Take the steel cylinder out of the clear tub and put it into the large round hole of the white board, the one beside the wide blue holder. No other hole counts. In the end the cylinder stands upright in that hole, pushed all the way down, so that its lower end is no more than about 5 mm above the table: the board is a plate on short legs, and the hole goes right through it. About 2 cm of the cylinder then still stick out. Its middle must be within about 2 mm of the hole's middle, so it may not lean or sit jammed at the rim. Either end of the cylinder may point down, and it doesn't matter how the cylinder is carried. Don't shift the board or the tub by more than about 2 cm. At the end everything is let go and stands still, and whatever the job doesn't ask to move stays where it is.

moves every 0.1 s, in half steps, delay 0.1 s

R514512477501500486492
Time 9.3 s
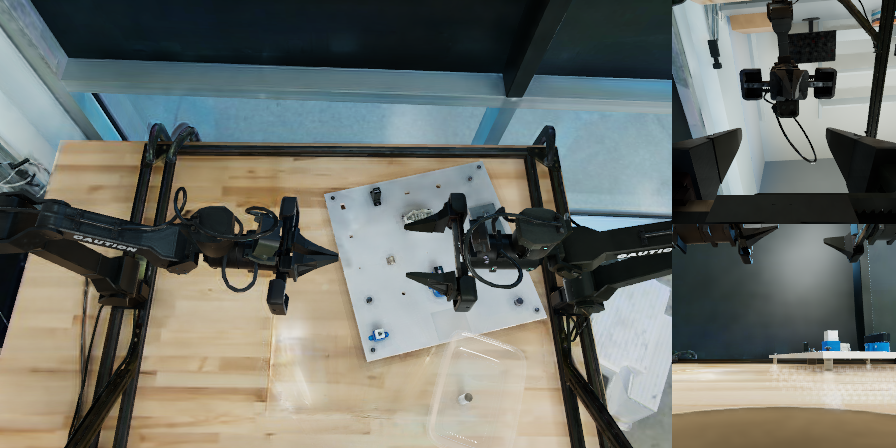C566 R530687323400502501499492400080

R528524453501498470492
R535530442503498468487
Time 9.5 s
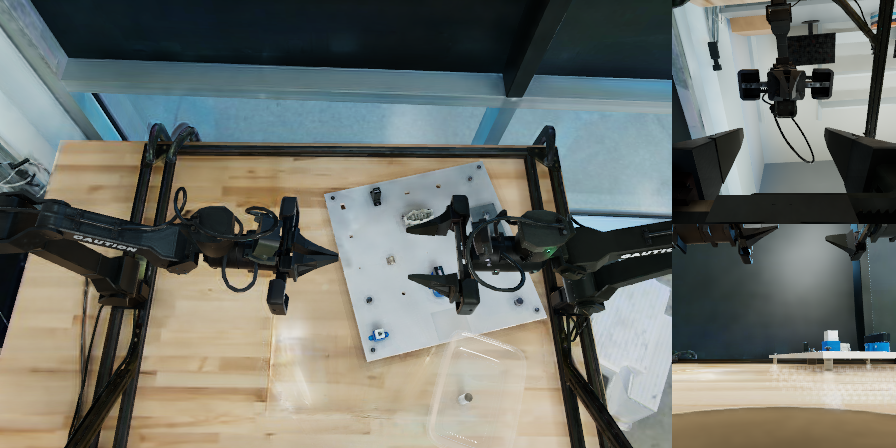C566 R532688320400508501498493400075

R535534444501500474491
R537532442500498478495
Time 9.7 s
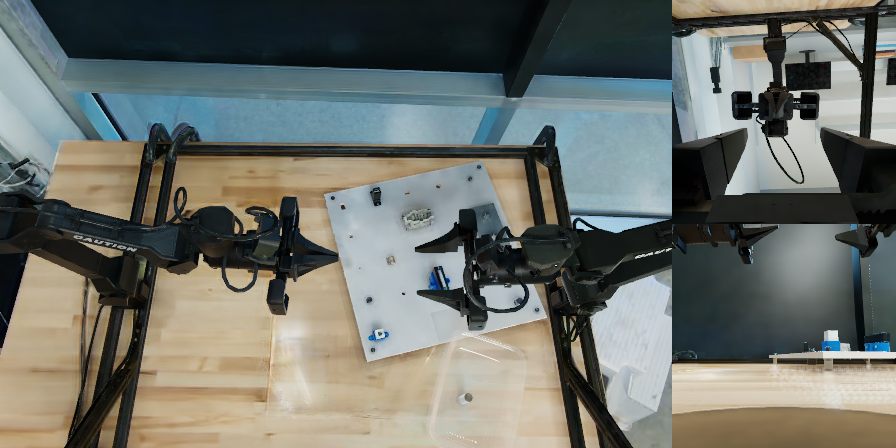C566 R535692314402519501498494400067

R524522461501500486500
R524522461501498486491
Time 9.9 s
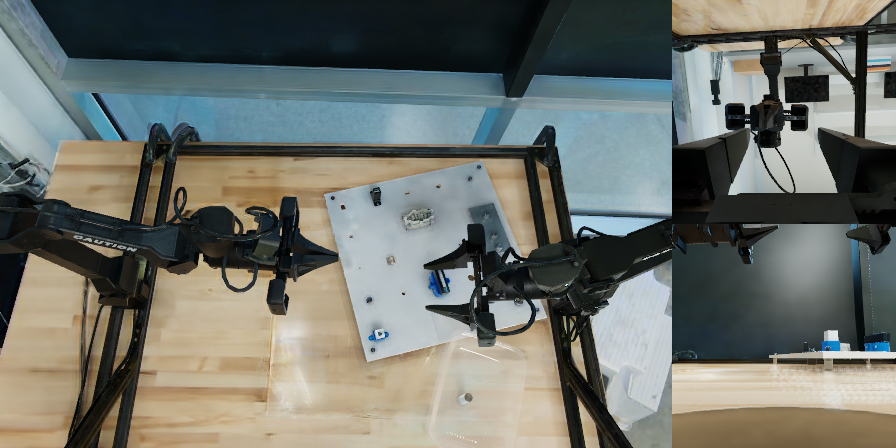C566 R539695309403526501498495400064

R530528455502500482491
R535536444502498476495
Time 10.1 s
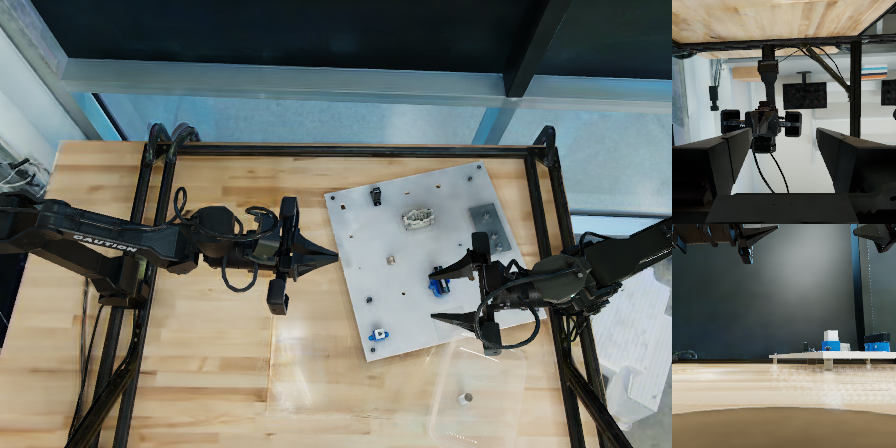C566 R540696307404529500498495400061

R523524464500500484500
R523528464500500484492
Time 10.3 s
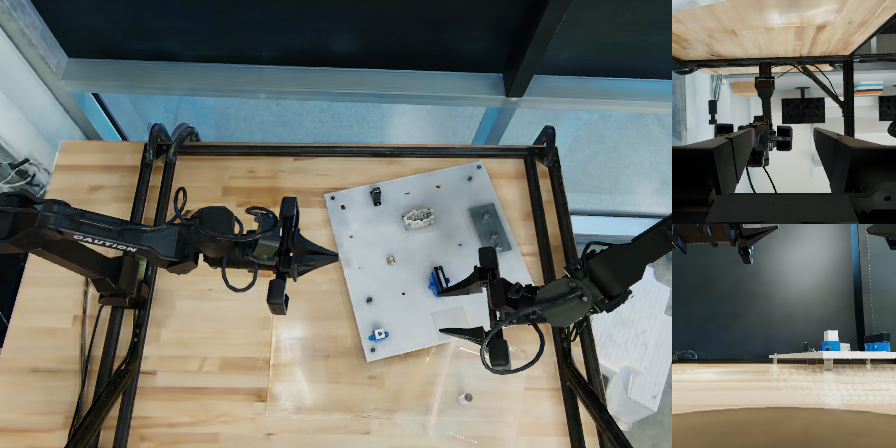C566 R545701301407538500498496400056

R528536455502500480492
R535542446502498478495
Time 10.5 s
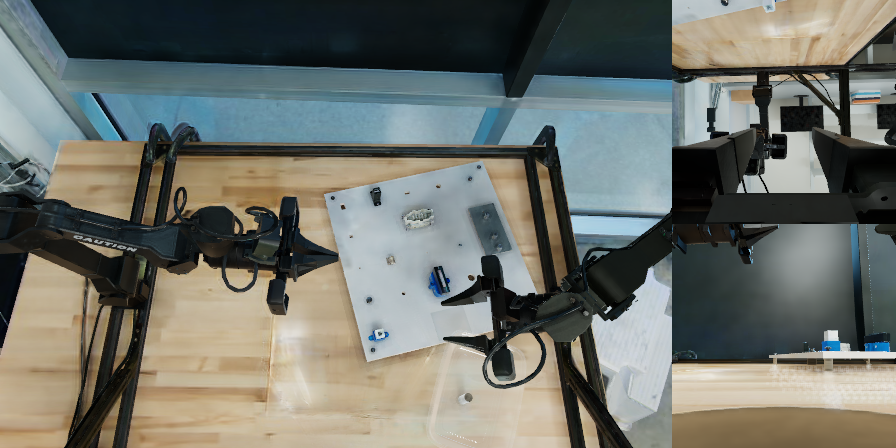C566 R547703297410543500498497400051

R523530466500500484500
R521530468500500484491
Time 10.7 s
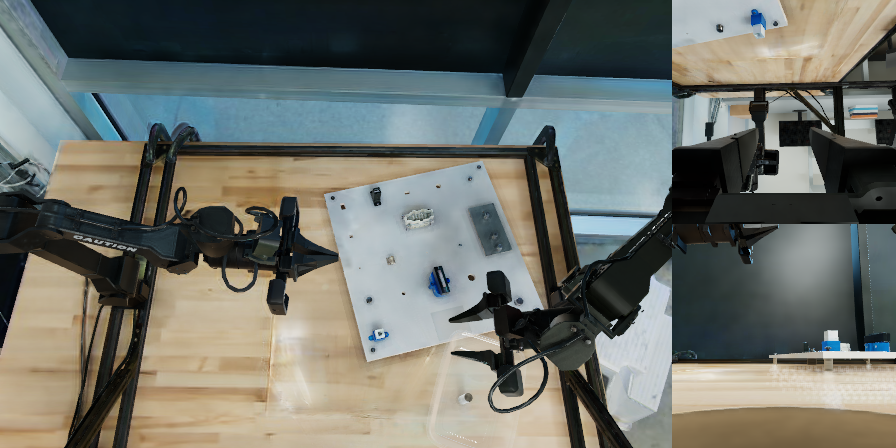C566 R549707293413549500498497400048

R524540459500498480491
R531548451500498478495
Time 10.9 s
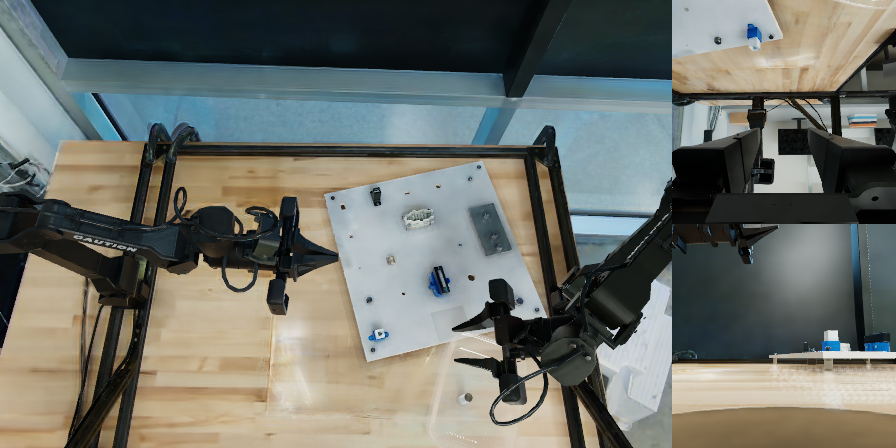C566 R552711289416554501498498400042

R521534466501500486500
R519538470500498484500
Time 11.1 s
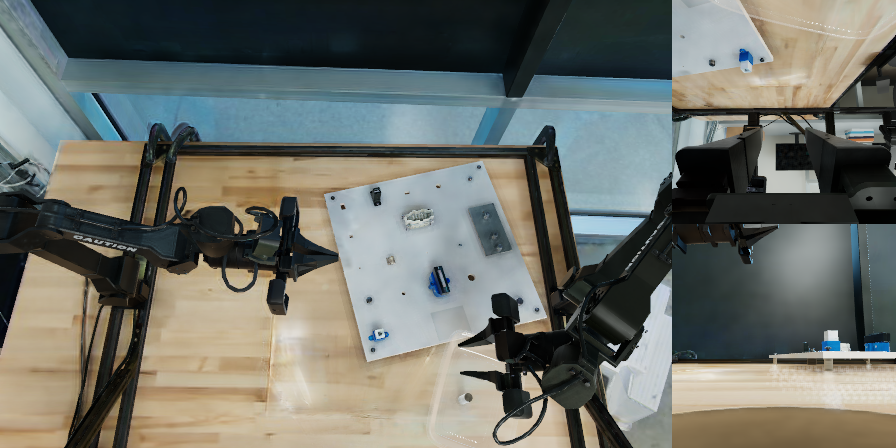C566 R555715284420560500498498400040

R519548468500498480500
R526560459502498476500
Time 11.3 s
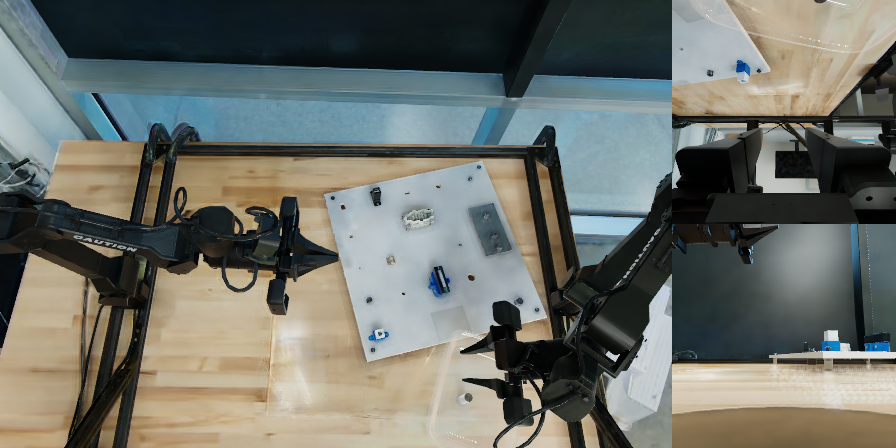C566 R556718283422563501498499400040

R517540472500500484500
R514542481501500486500
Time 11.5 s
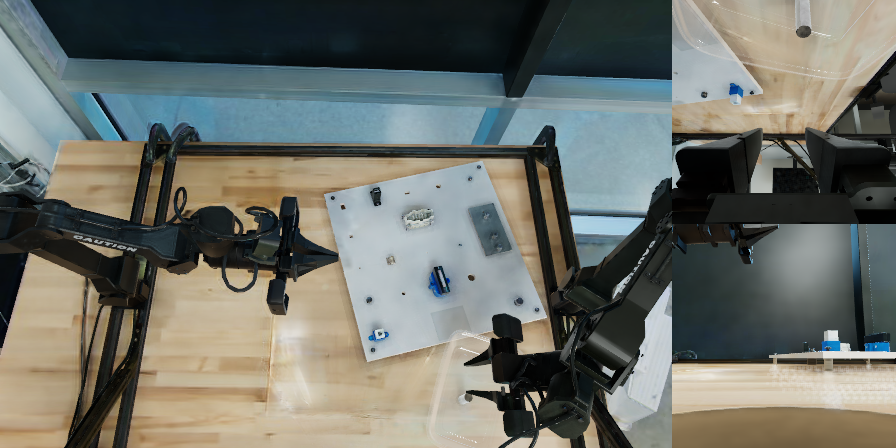C566 R559725278429570501498499400040

R510548483500498484500
R512552483502498482500
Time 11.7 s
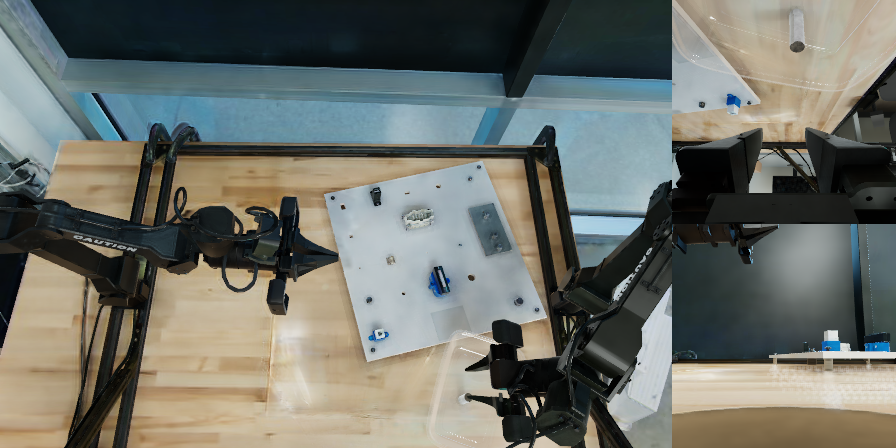C566 R560729277432573501498500400040

R511542485501498486500
R507532487499500490500
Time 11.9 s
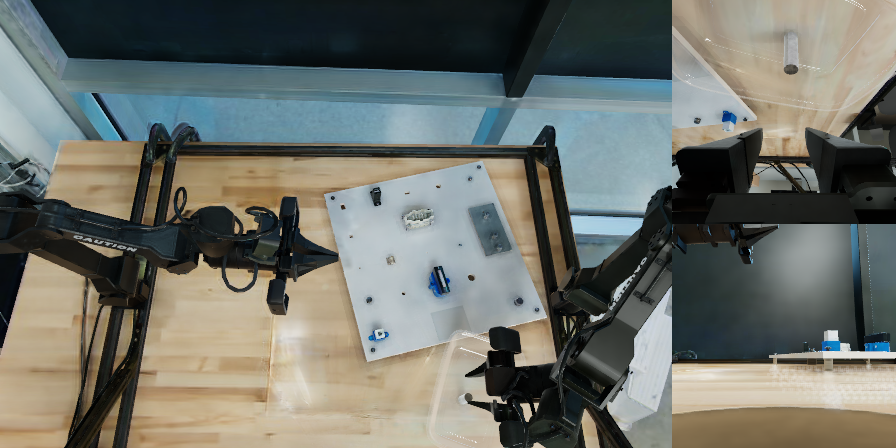C566 R561734275437577501499501400040

R505520491499500494500
R504516496501500490500
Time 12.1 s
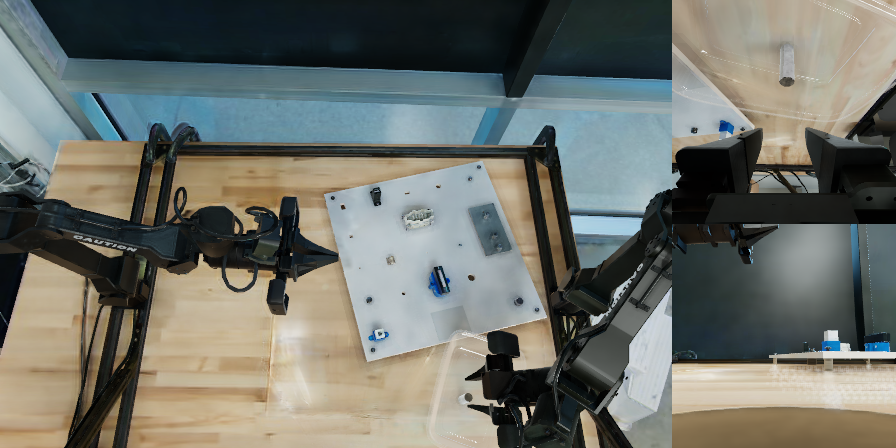C566 R562736274439579501499500400040

R502518498501498488500
R502518498501498488500
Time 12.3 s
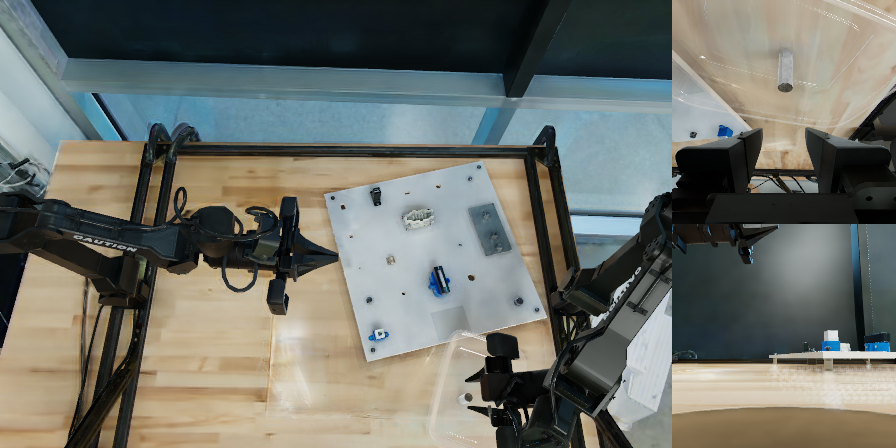C566 R562738274442581501499501400040

R502514498499498490500
R502512496499500492500
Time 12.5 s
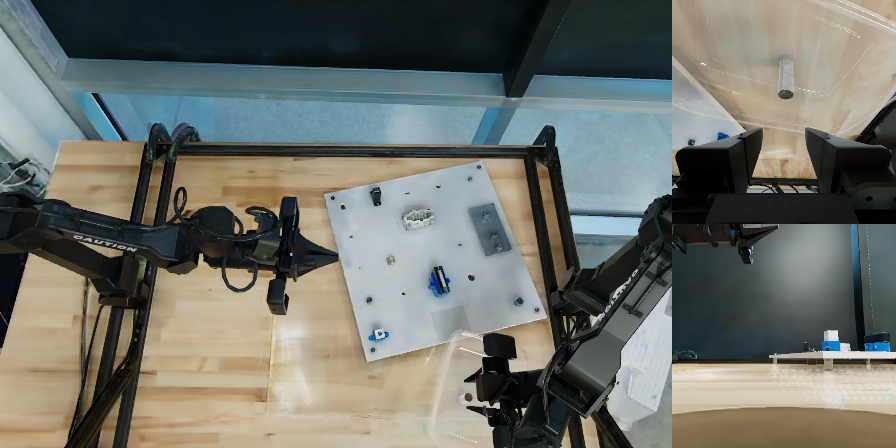C566 R562740274445583501499501400040

R502512498501500492500
R502512496499500492500
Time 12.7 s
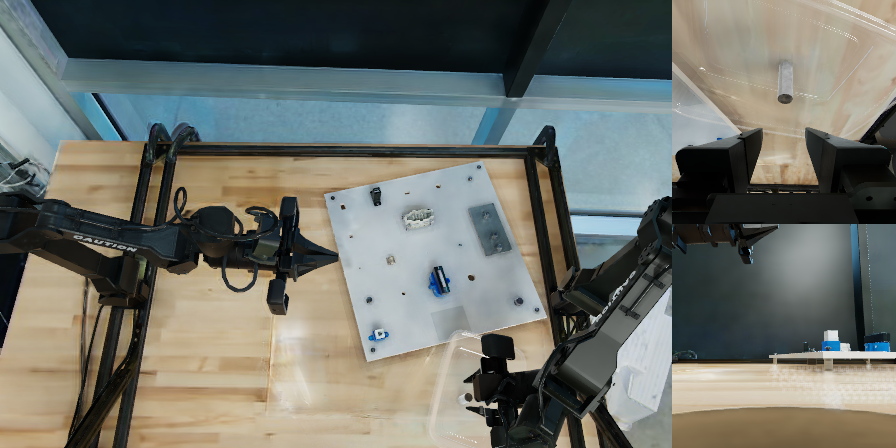C566 R562741274447585502499501400040

R502510496499498492500
R502504498
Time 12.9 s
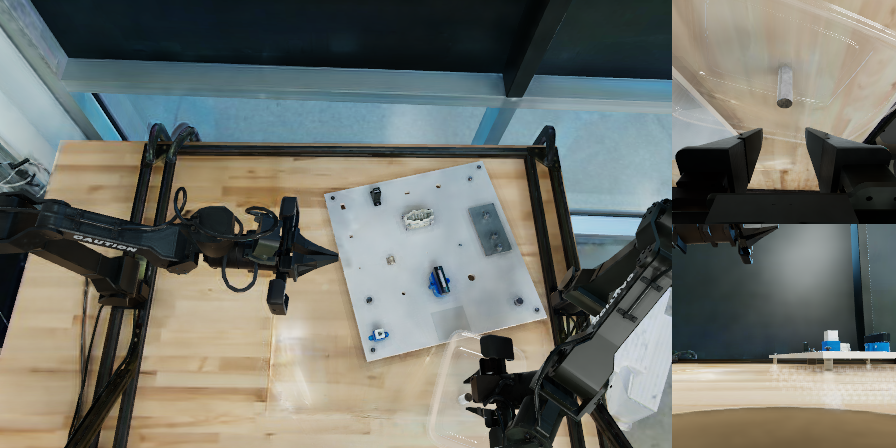C566 R562742274450586502499501400040

hold
hold
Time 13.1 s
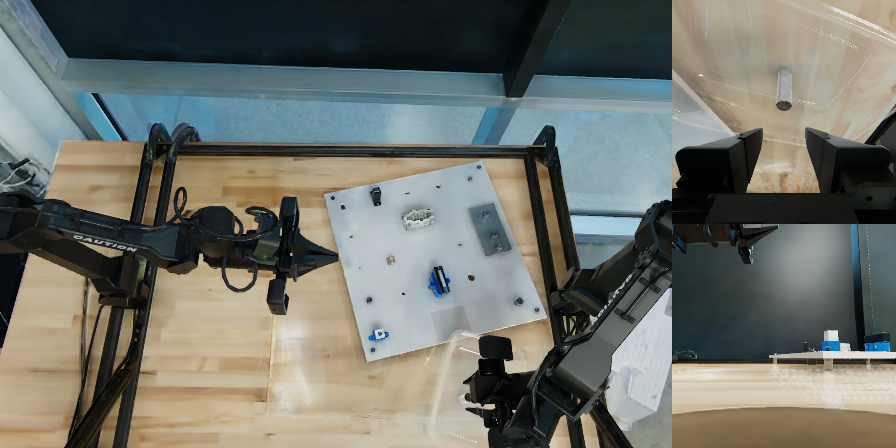C566 R562743274451587501499501400040

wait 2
R502512498
R506524497
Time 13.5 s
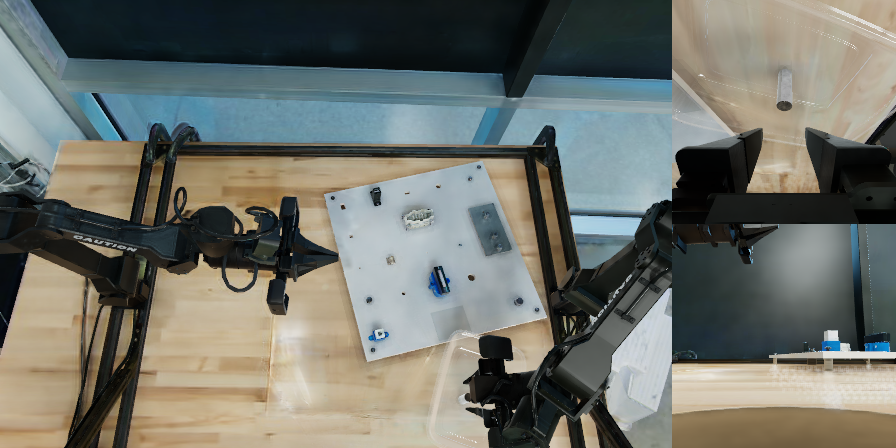C566 R563743274451587502499501400040

R506530501
R504528502
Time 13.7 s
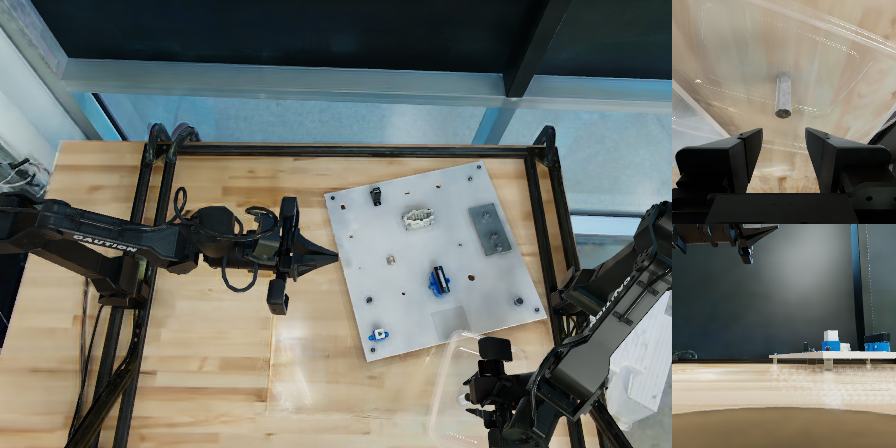C566 R563745273451587501500501400040

R500522500
R502518500
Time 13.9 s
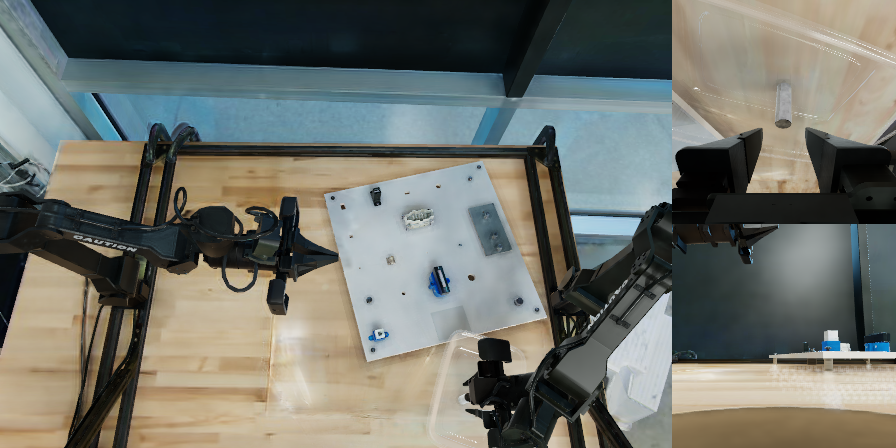C566 R563748273451587501500501400040

R502512502
R500510502
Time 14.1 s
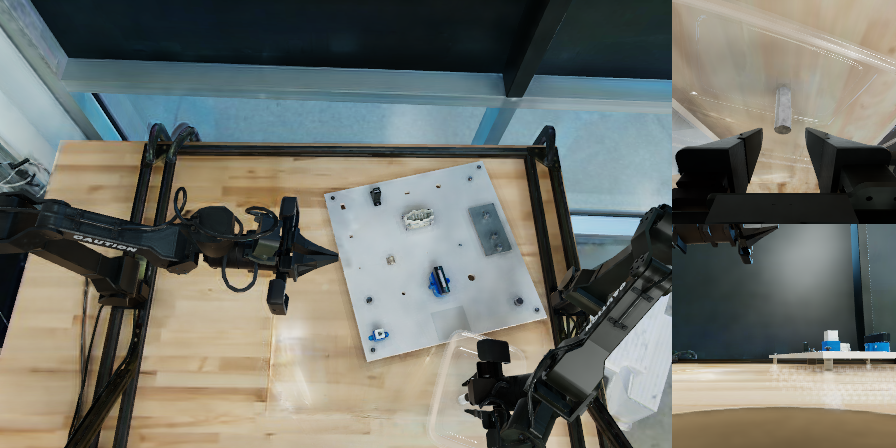C566 R564749273451587501500501400040

R500512502
R500514500
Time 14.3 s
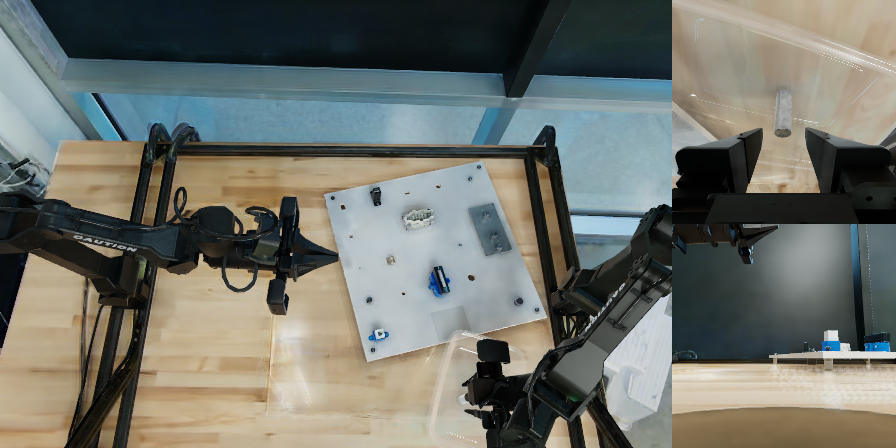C566 R564750273451587501500501400040

R500514500
R500508502
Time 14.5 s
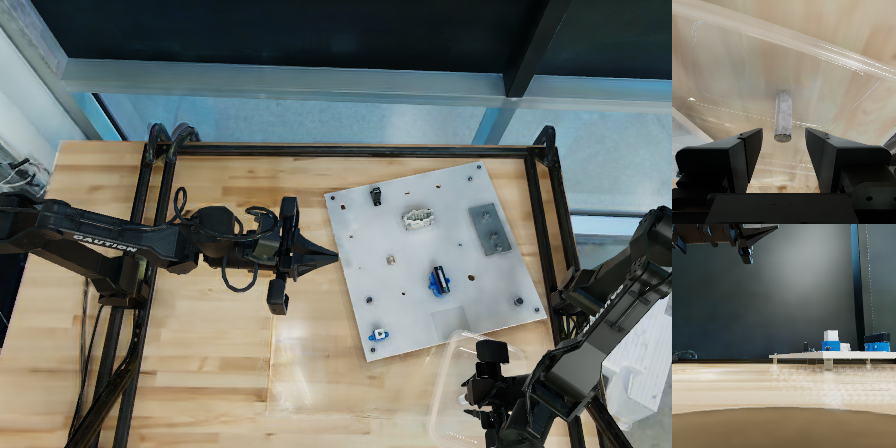C566 R564752273451587501500501400040

R500504502
R500506502
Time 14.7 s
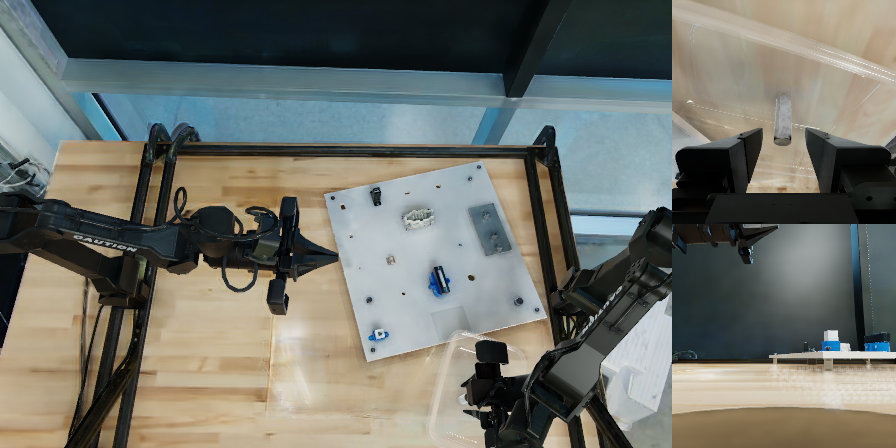C566 R564752273451587501500501400040

R502504500500500500460
R502502502500500500460
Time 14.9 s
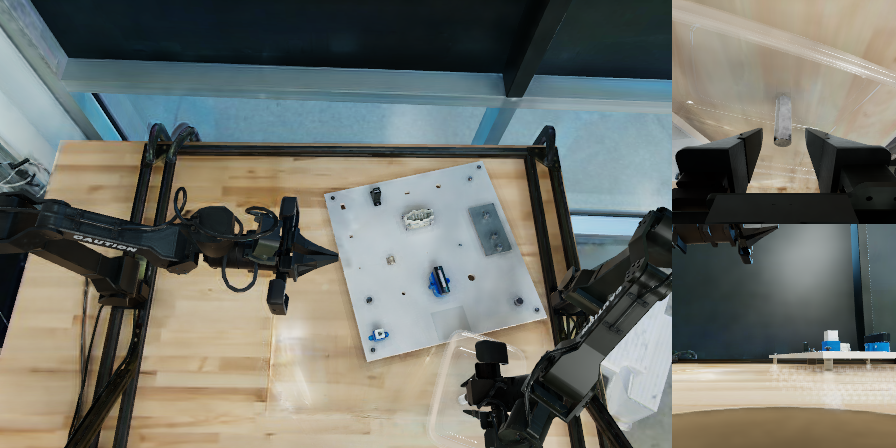C566 R564752273451587501500501400033

R500502502500500500473
R500502502500500500485
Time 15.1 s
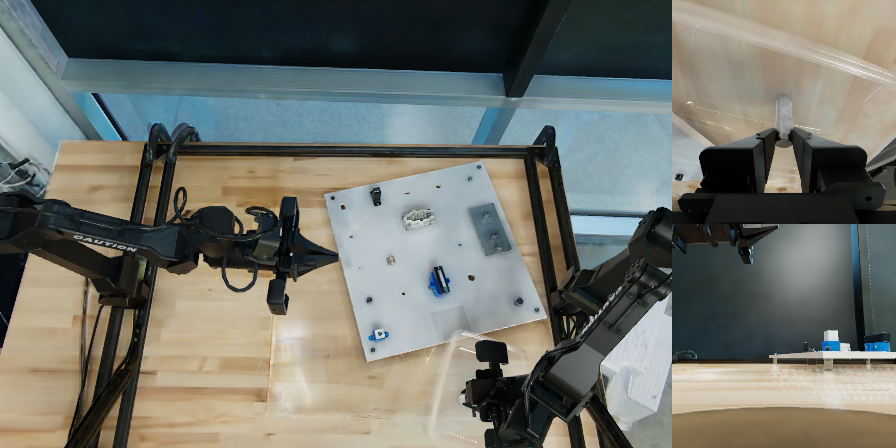C566 R564753274451587501500501400015

R500500500500500500485
R500502502502500500485
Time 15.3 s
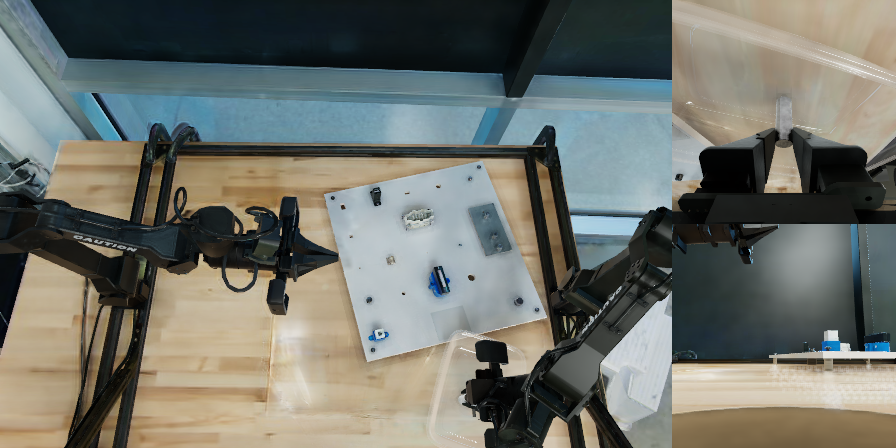C566 R564753274450587501500501400015

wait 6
R500476500
R500450500
R503420506498504504490
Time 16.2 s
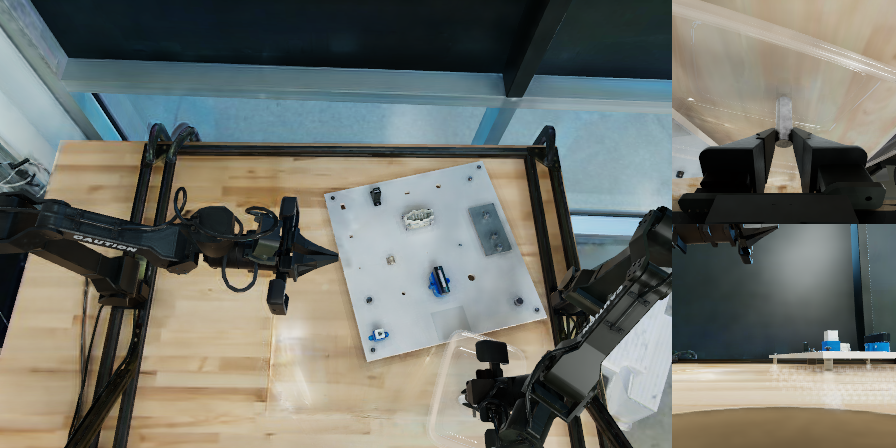C566 R563752273450587501500501400015

R505406512499504506490
R508416541497508510490
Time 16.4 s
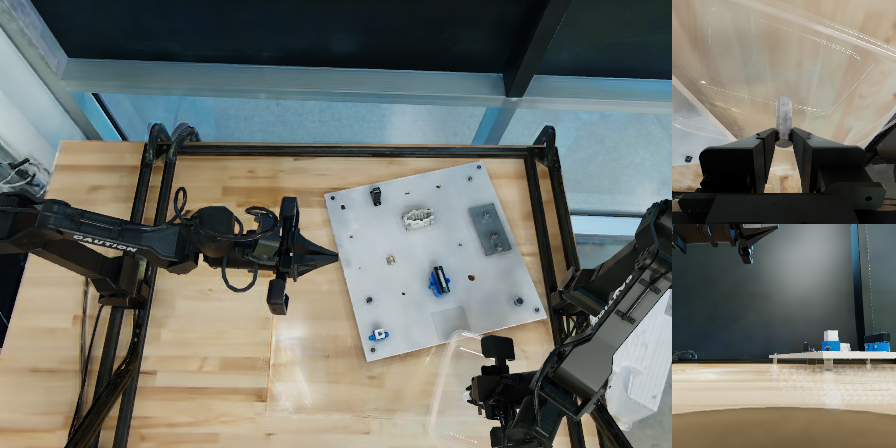C566 R564742274450586502499502400015

R513436569497508510490
R514470579499508510490
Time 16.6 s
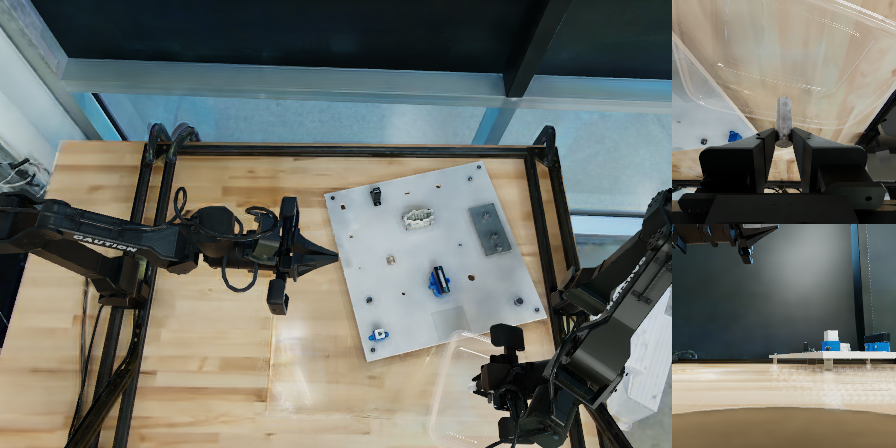C566 R565734279447585502496500400015

R511490573499508510490
R510500565499506508490
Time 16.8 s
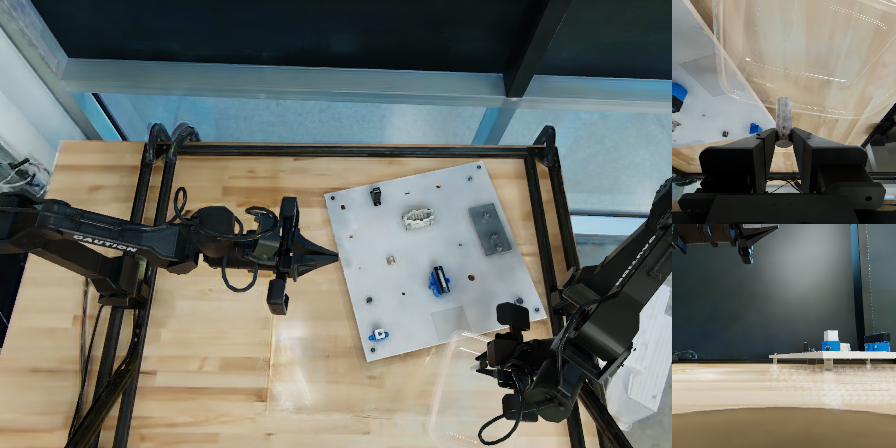C566 R566731287444583504493500400015

R510498565499506508490
R513502571499506508490
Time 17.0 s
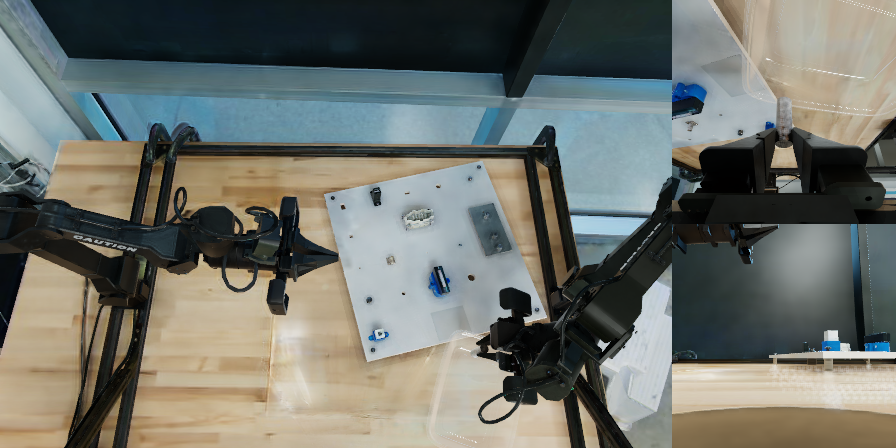C566 R567731292442582505491499400015

R512502565499506508490
R510500565499506508490
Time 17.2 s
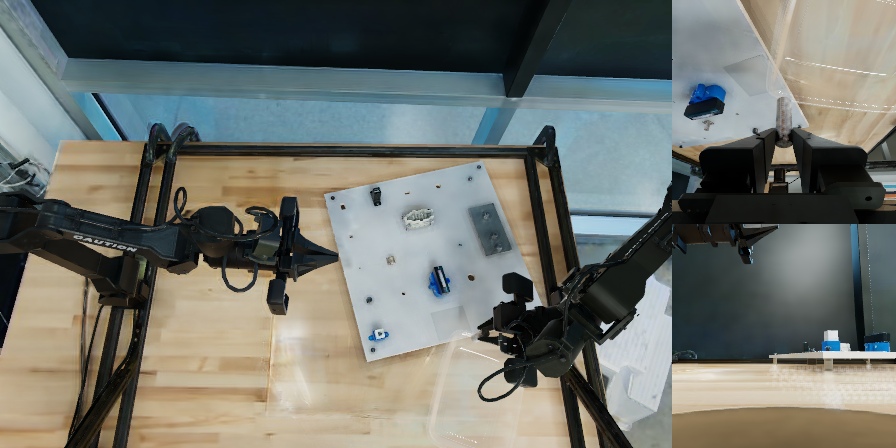C566 R569731301440580506488499401015

R511500569499506508490
R511502567499506506490
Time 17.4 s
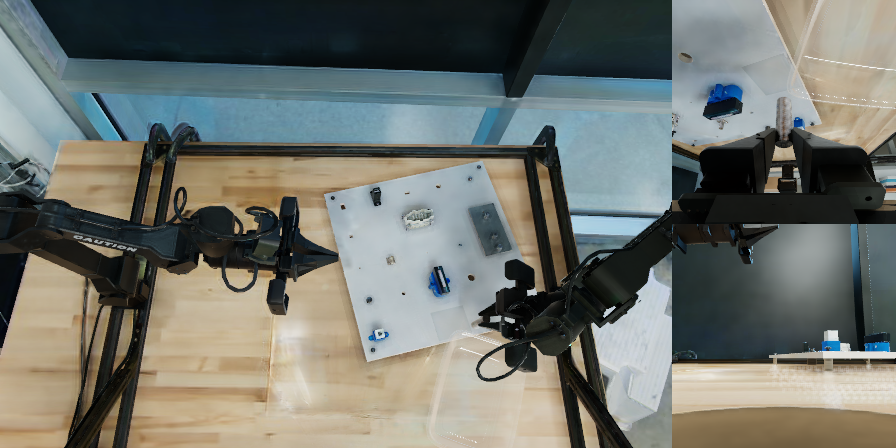C566 R569731306438578507487498401015

R512502565499504508490
R511500569499506508490
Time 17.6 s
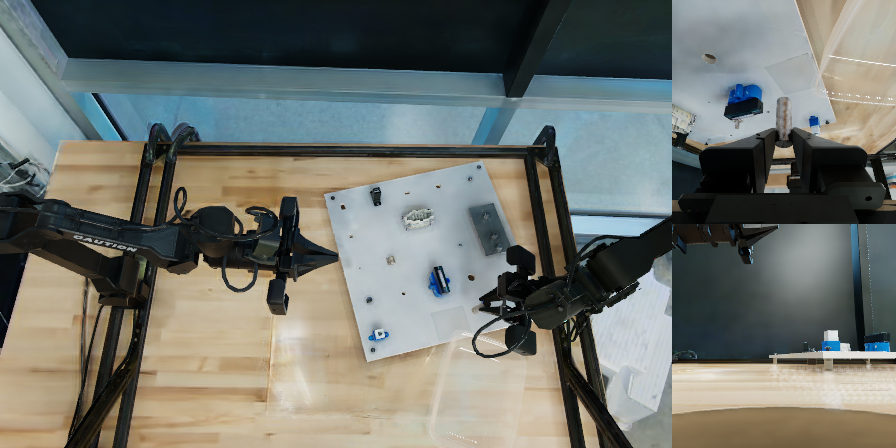C566 R571731313437577508485498401015

R510502565501506508490
R510512557501504508490
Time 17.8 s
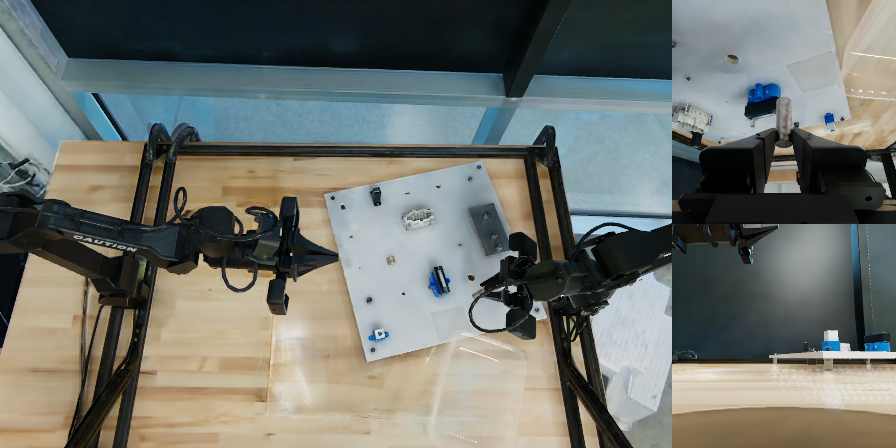C566 R572732320435575509482496402015

R509520547499504506490
R506518540498504504490
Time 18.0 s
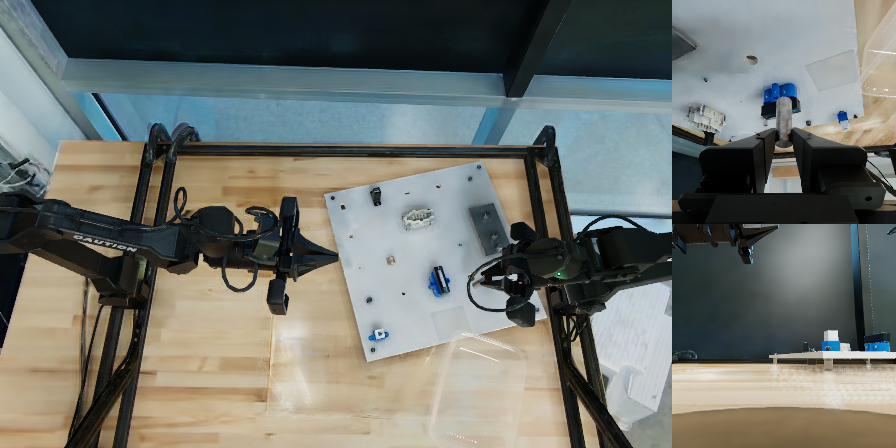C566 R573733327433574510480495402015

R503514530
R502512524500502504490
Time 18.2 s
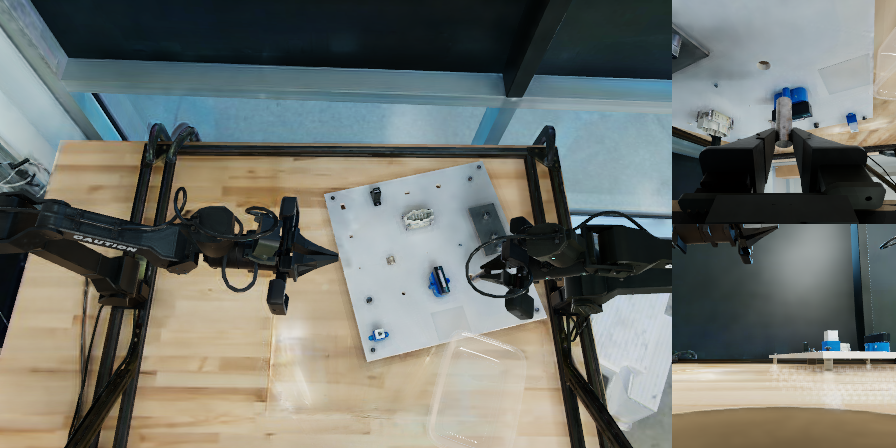C566 R574735331433573510479494402015

R501508514
R501508508
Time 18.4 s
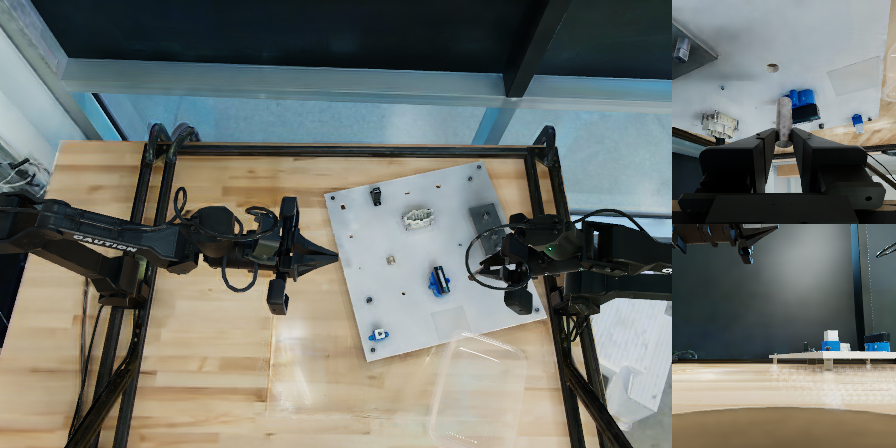C566 R574736333432572511479494402015

R501510508
R501510508
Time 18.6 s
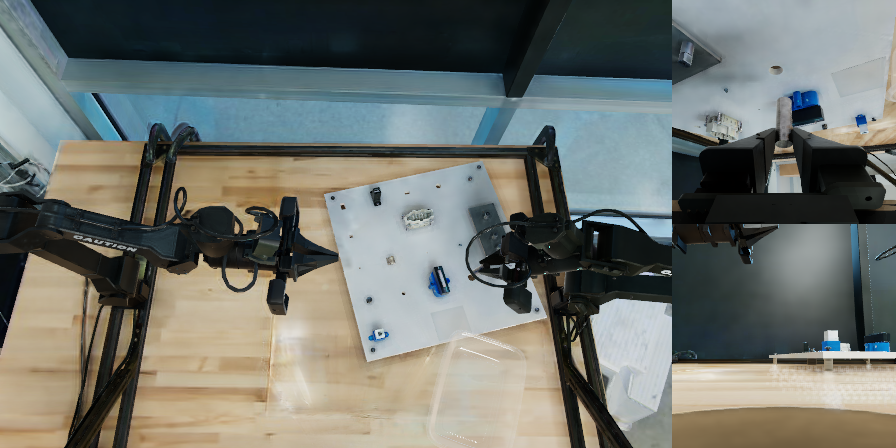C566 R574737334432572511478494403015

R499510506
R499510506
